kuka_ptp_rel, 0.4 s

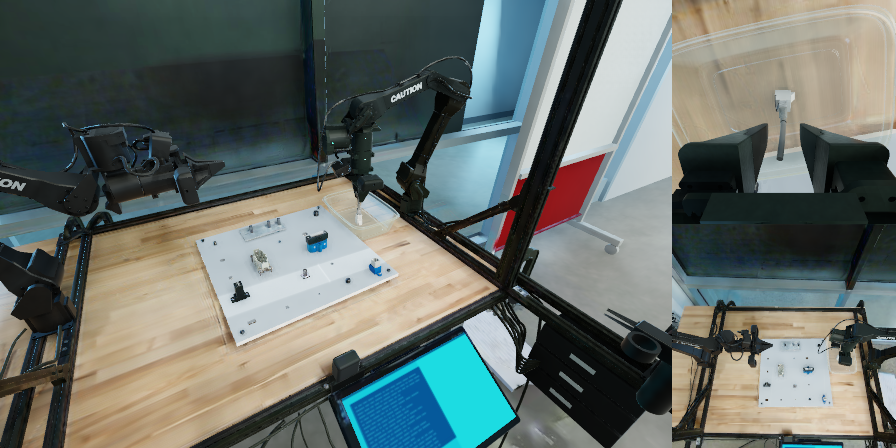R joints -14 68 47 -68 -1 -3, 169 -40 94, 1 1 -100, 19 98 1, 27. Camera 640 670 536, -41 -74 -53, -88 48 0

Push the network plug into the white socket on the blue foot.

PTP_REL {A1 0.12, A2 0.85, A3 -3.99, A4 4.85, A5 0.00, A6 0.10}
GRIP(23.3)
